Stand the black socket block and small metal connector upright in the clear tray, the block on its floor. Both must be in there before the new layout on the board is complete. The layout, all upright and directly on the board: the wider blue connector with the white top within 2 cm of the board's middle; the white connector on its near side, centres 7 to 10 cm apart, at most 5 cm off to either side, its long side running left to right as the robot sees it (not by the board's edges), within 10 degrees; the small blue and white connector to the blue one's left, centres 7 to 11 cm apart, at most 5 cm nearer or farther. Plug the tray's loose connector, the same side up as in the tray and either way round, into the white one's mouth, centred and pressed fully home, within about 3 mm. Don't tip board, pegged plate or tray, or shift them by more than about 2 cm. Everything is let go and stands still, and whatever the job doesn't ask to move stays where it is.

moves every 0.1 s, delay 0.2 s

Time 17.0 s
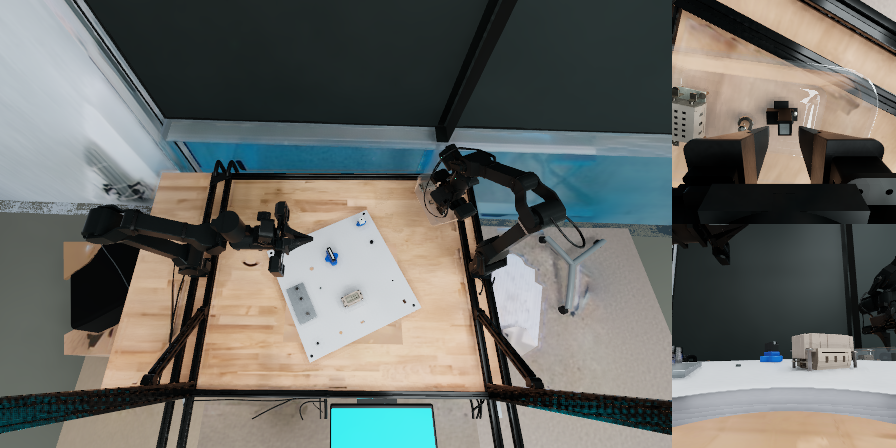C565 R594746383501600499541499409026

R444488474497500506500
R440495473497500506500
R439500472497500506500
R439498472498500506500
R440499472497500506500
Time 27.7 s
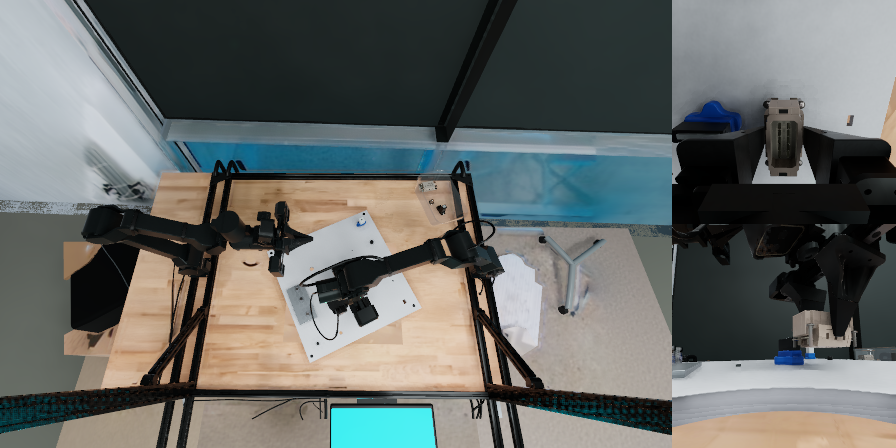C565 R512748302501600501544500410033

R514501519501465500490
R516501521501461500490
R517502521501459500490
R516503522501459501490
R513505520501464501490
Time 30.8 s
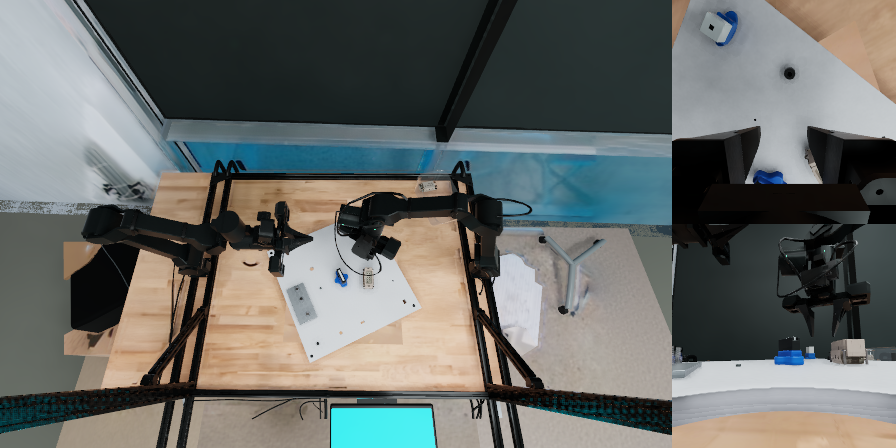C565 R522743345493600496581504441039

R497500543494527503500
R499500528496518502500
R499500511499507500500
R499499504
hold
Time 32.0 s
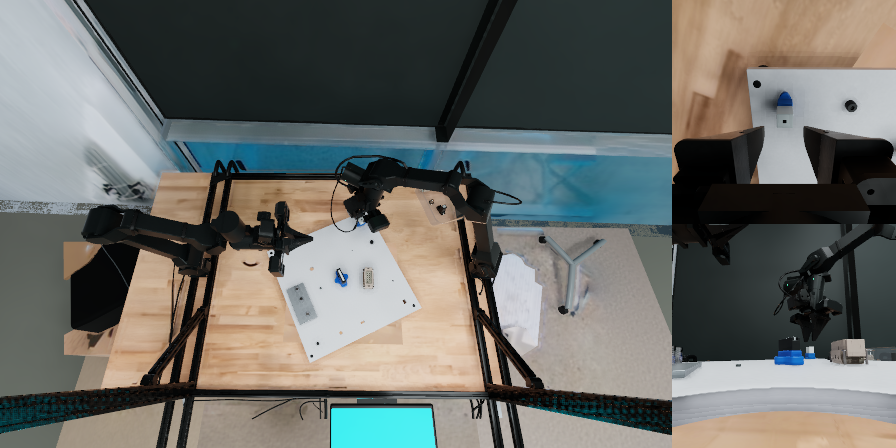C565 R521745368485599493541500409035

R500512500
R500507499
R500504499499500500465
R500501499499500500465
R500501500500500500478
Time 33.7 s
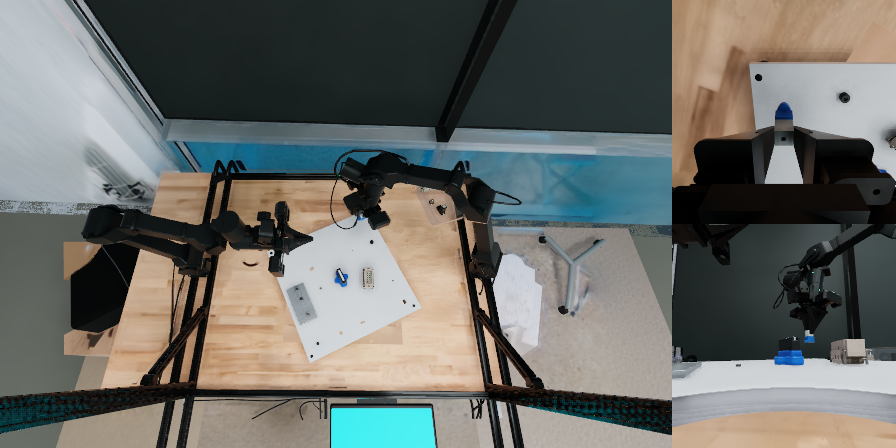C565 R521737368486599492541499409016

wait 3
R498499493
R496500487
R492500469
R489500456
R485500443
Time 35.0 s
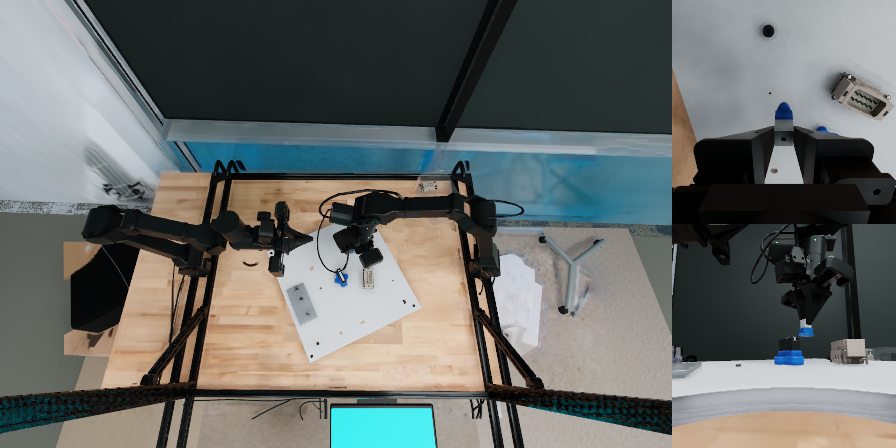C565 R512737332485599492541499409016

R483501436
R483504436
R486516449499500500490
R489526462
R494527481
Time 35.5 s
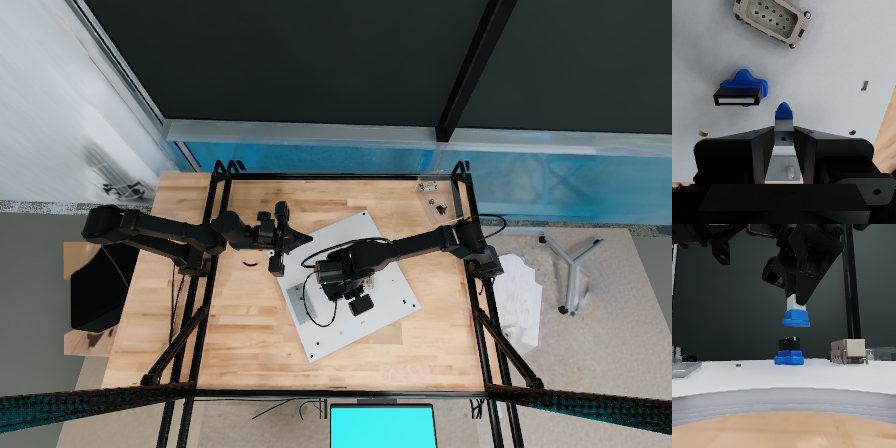C565 R504739303484599493540500409016

R498523492
R500514498
R500509500
R500504500500500500515
R500502500500500500515
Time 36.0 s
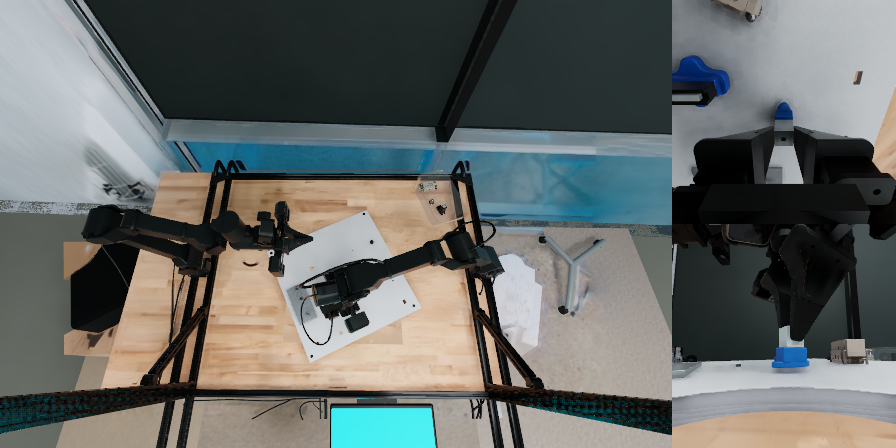C565 R502750296485599493540500408016

R500500500500500500513
hold
hold
hold
hold
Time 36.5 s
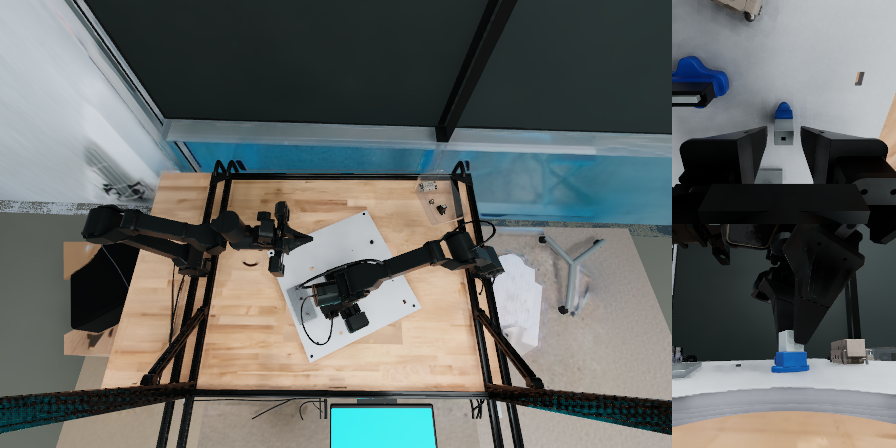C565 R502750296485599493540500408030

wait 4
R501493501
R502485502
R511476515500501498500
R521471528501501497500
R533481543501502496500
R540491552501503495500
R544500558501503494500
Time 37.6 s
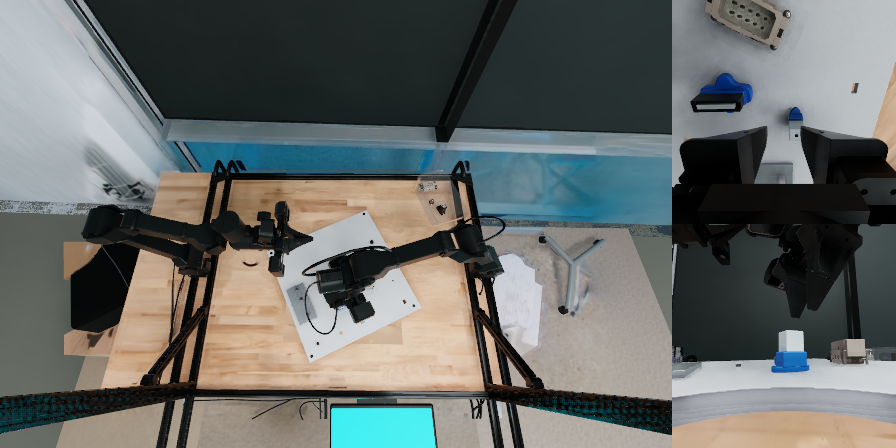C565 R508740304487599494539500408030

R544501557502503495500
R544502556502503495500
R544502557502503495500
R543501557502503495500
R544501557502503494500
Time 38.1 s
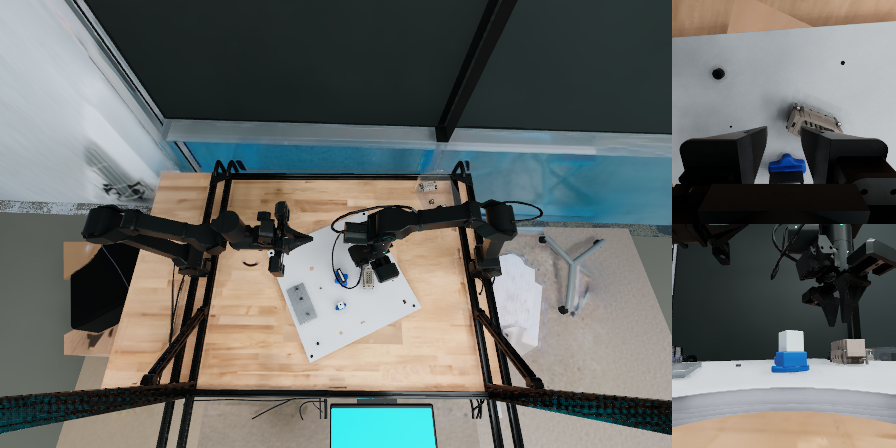C565 R529739332495600496534498406030

R544501557502503495514
R544501557502503495514
R543500557502504495509
R544500557502503494500
R544500556502503494500
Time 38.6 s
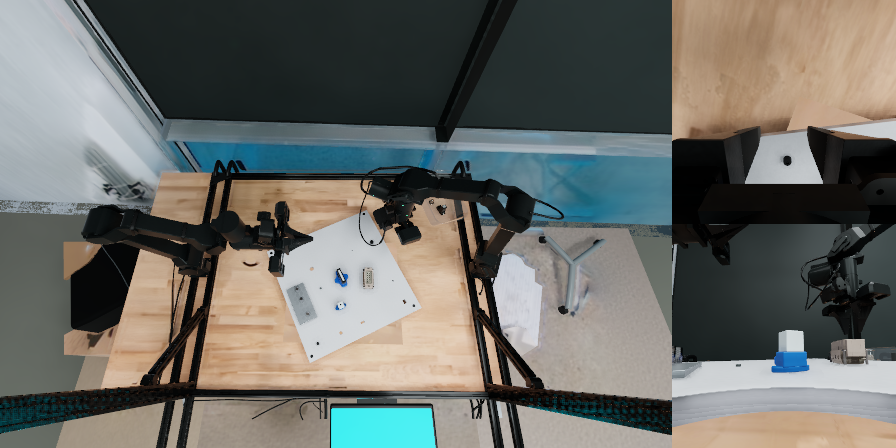C565 R552739364504600499527498404044

R544500557502503495500
R544500557502503495500
R544499557503503495500
R540499553502503495500
R537499548502503495500
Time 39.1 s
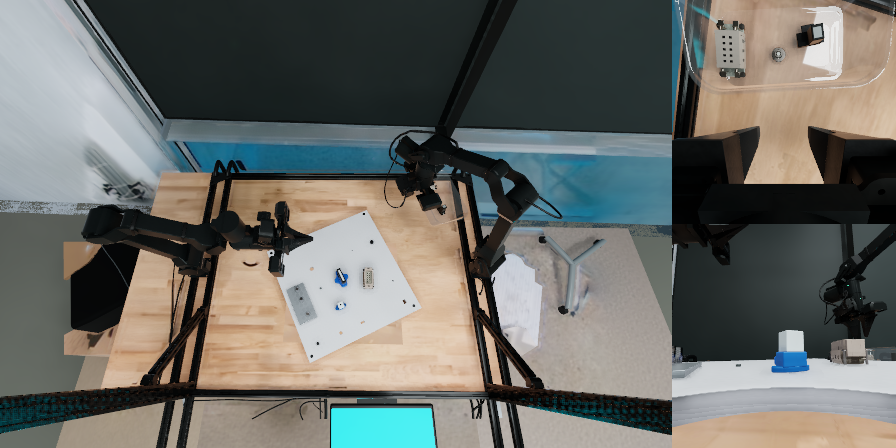C565 R574739392513599502522499402044

R526500533501502497500
R517500521
R507500508
R502499503
hold
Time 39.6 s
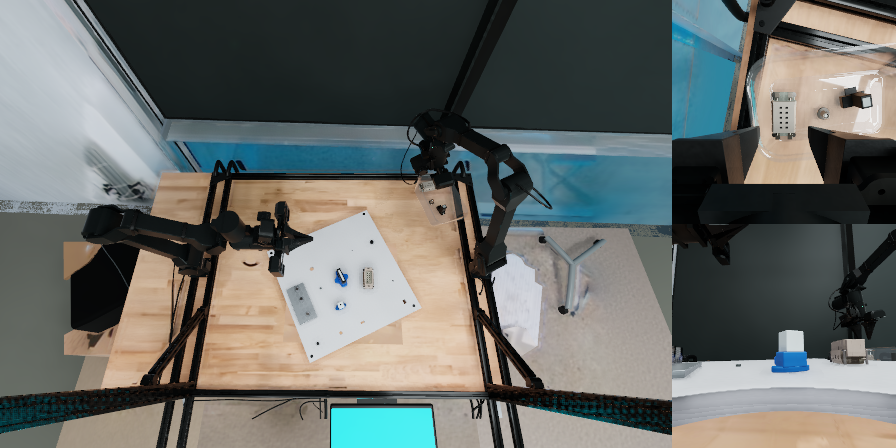C565 R586739408517598503519500402044

hold
hold
hold
R499508499
R498516498
R498530498
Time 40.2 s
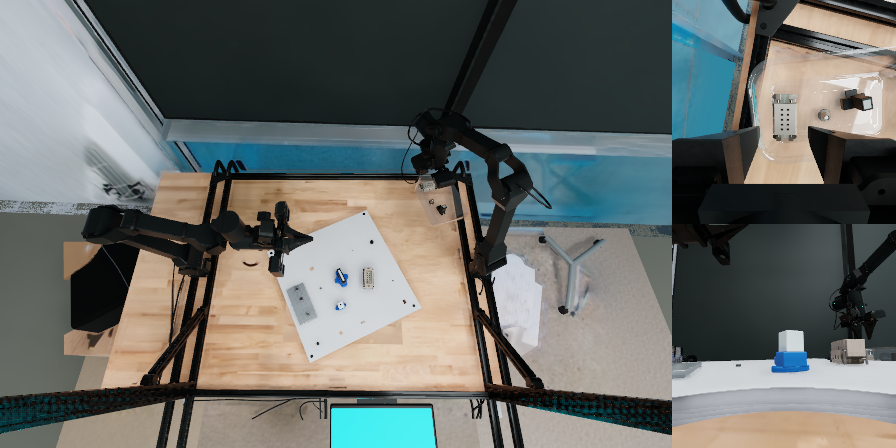C565 R586739408517598503519500402044

R499538500
R500535500
R500526501
R500515501
R500510500
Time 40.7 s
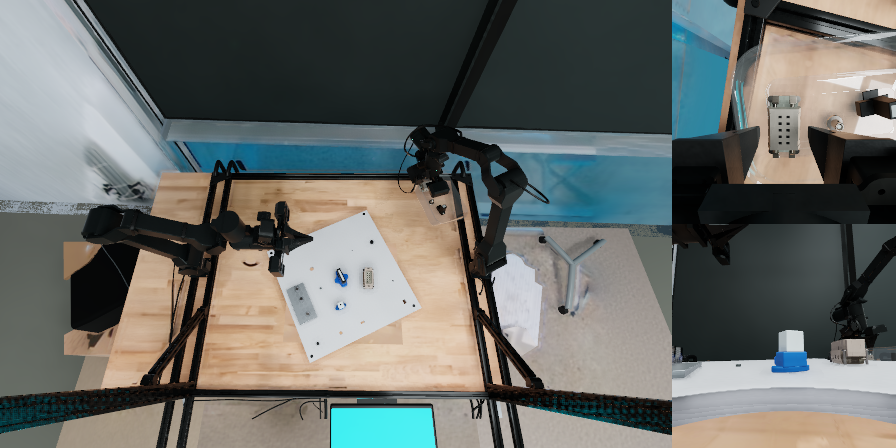C565 R586753407517598503520499402044

R500504499500500500460
R500501499500500499460
R500500499500500499468
R500500500500500500468
R501500500500500500468
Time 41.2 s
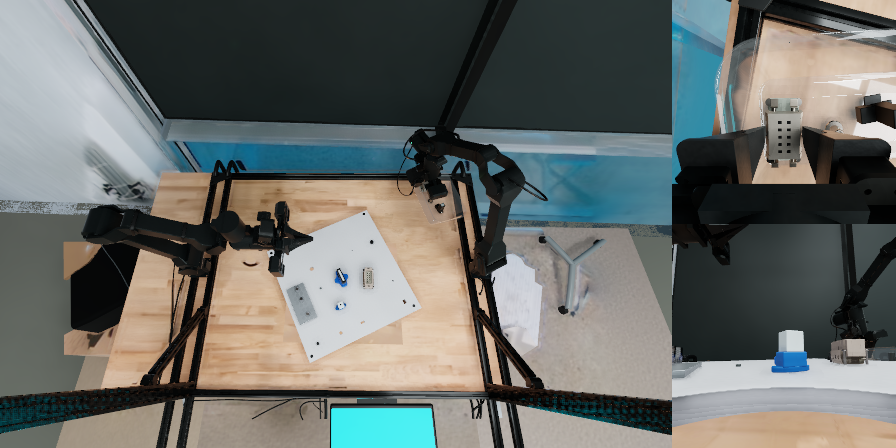C565 R585757407517598503520499402033

R500493499
R500485500
R500469500
R500456500
R500462500
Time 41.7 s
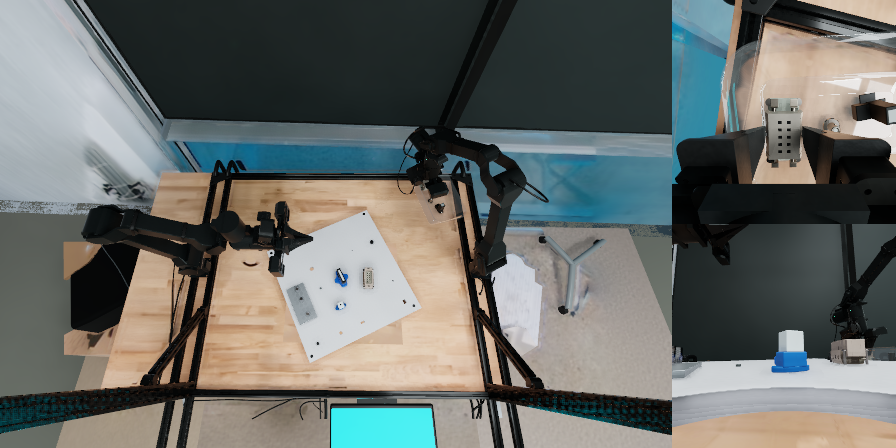C565 R585753407517598503519499402033

R501475499
R501489500
R500496500
hold
hold
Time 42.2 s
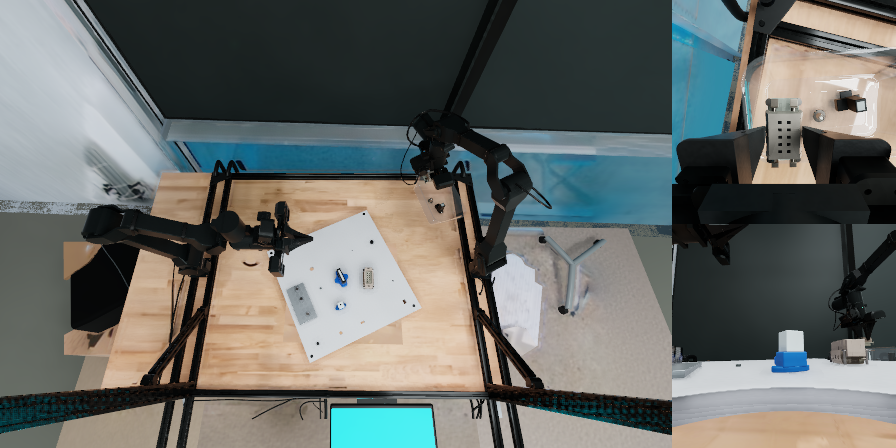C565 R586739407518598503519499402033

R496500495500503500490
R493500489500507501490
R483500474500515501490
R475500463500522501490
R467501451499527501490
R464500446499531501490
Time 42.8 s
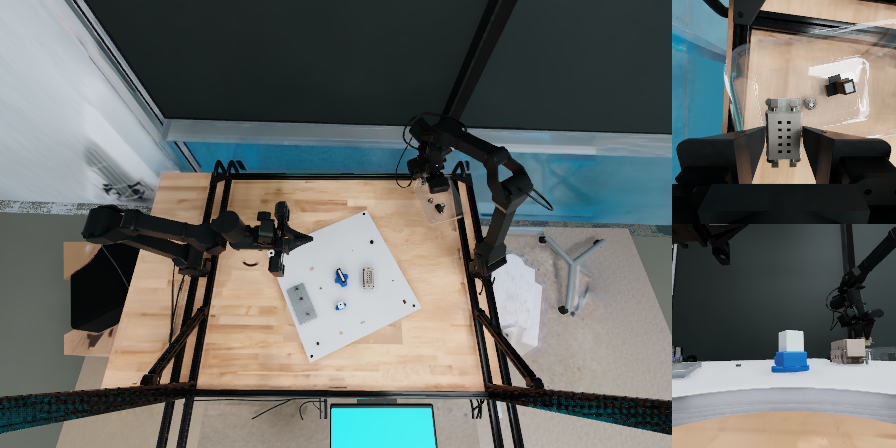C565 R579739398518598501501500400033

R463500443498532501490
R462500443498532501490
R462500444499532501490
R463500444499532500490
R463500443498532500490
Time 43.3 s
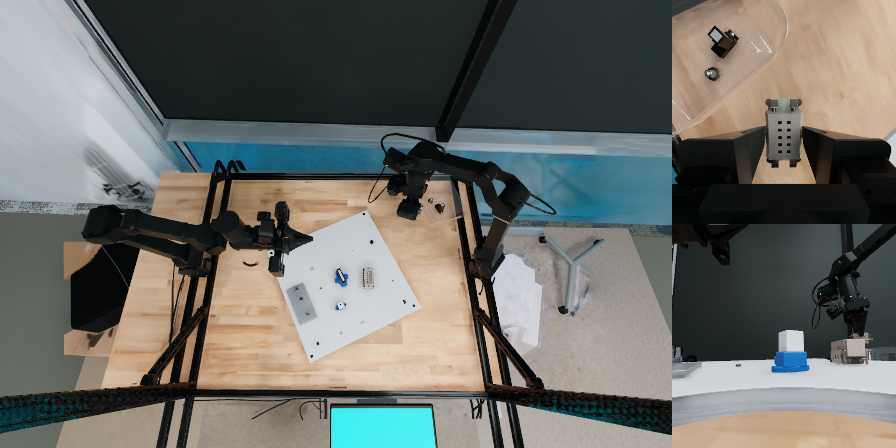C565 R561739371515598491449500414033

R463500444498532500490
R462499444499532500490
R461499444499532501490
R462499444499532501490
R461498445498532500490
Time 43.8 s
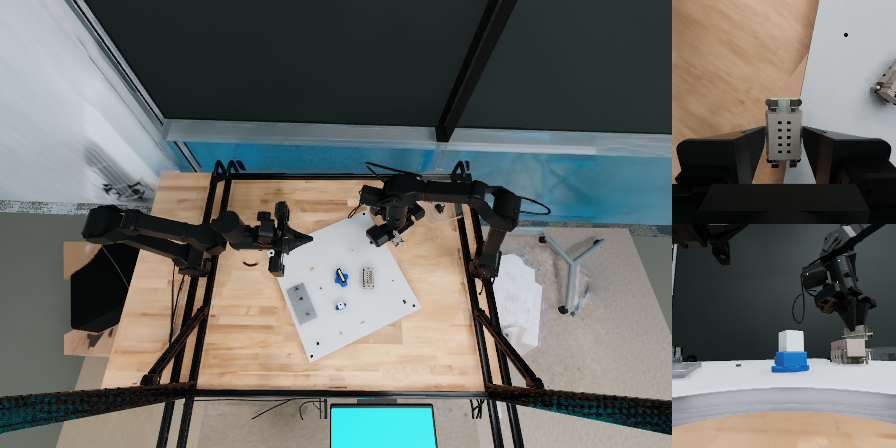C565 R545739345510598485414501449033

R465499450498529500490
R469499455499527500490
R479499469499518500490
R486499480499511500490
R494500492500505500490
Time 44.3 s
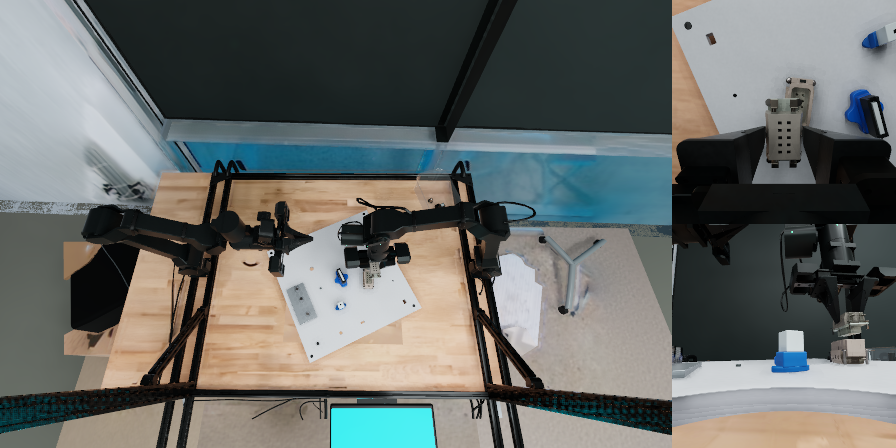C565 R527739318501598482400501500033

R498500497
hold
hold
hold
hold
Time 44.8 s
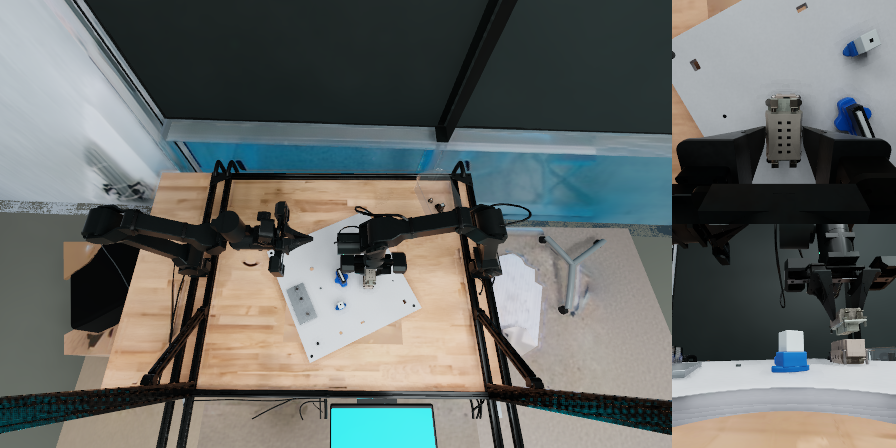C565 R525739316500598482400501504033

R498502500
R498504500
R498504499
R499505499
R499506500
R500507501
R500505500
R500504500
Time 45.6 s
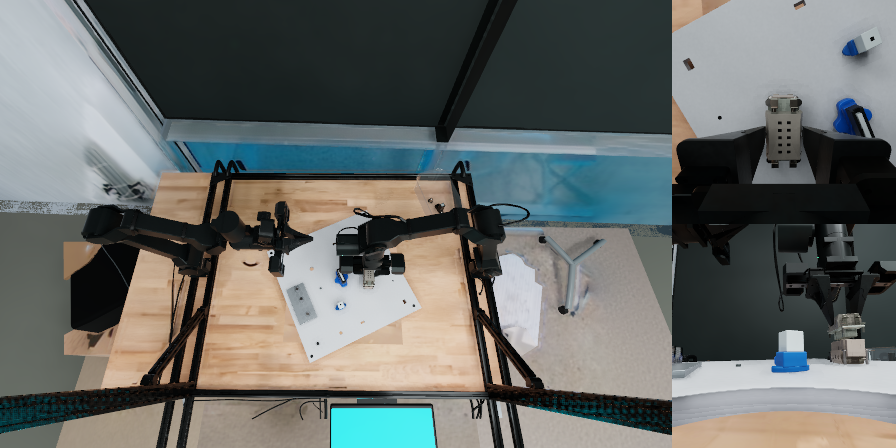C565 R524742316500598482400501504033

R500505500
R500507500
R500505500
R501505500
R500505500
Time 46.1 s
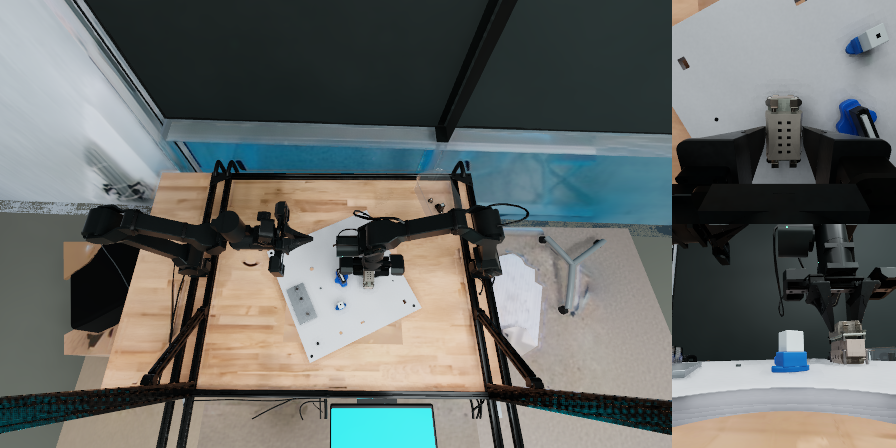C565 R525744316500598482400501504033

R500506500
R500505500
R501504500
R500500500500500500490
hold
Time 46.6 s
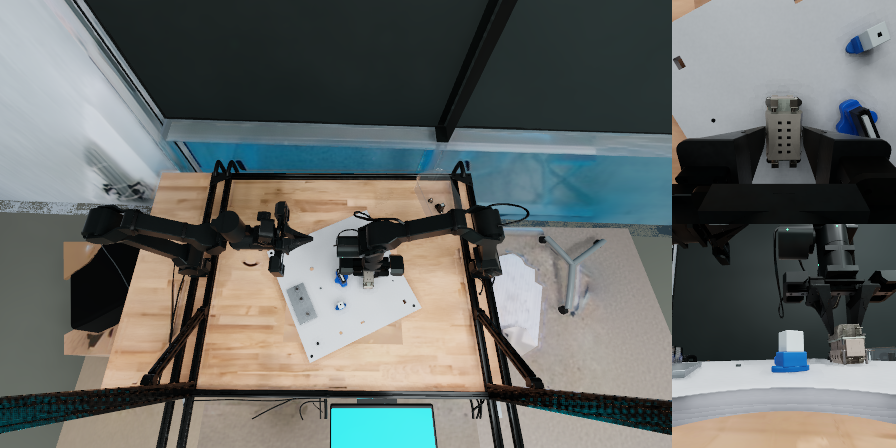C565 R524745316499598482400500504033

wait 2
R500501500500500500516
R500501500500500500516
R500493500500500500514
R500483500
R505468506502500500500
R510457512504500499500
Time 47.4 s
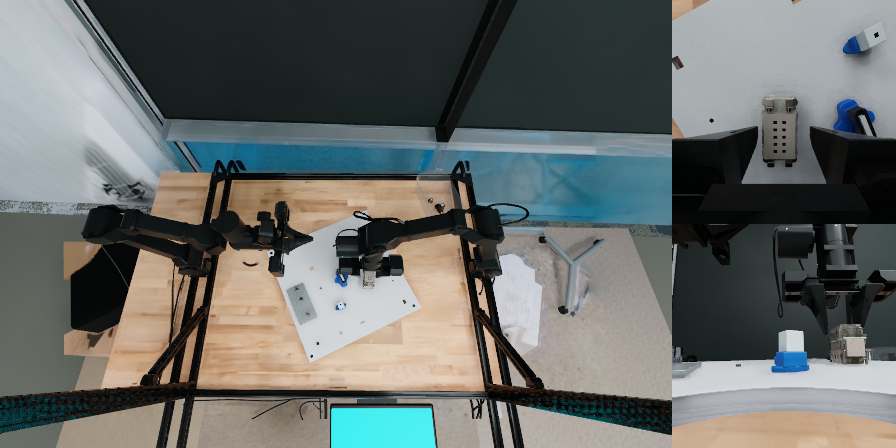C565 R524743316499598482400499504047

R520461528509500499500
R529471540513500499500
R525484535511501499500
R517490523507501500500
R507496509503500500500
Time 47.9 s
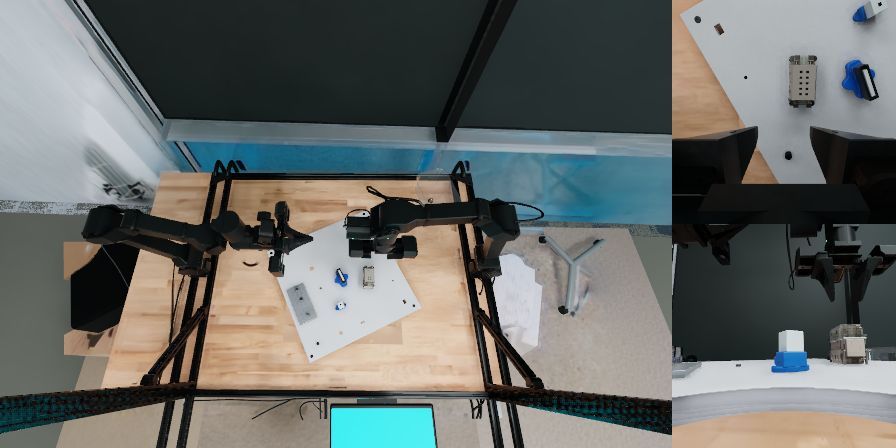C565 R532727328500600495400500503047

R503499502
hold
hold
hold
hold
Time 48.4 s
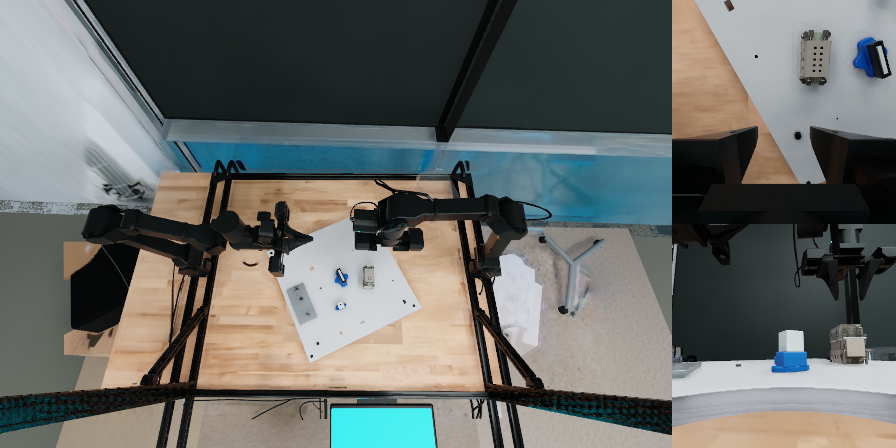C565 R535725332500600499400500504047

hold
hold
hold
hold
hold
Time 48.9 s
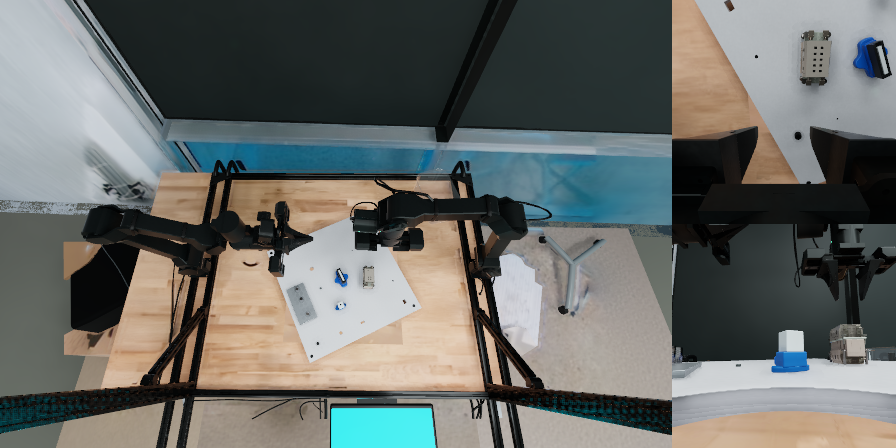C565 R535725332500600499400500504047

hold
hold
hold
hold
hold
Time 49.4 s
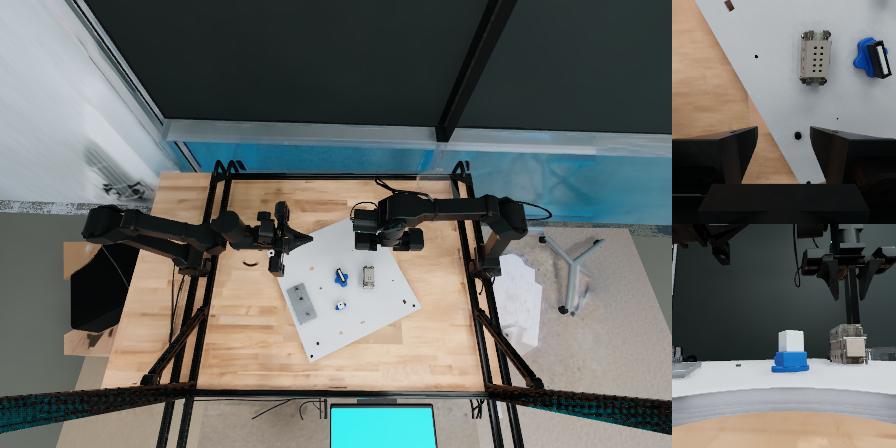C565 R535725332500600499400500504047

done
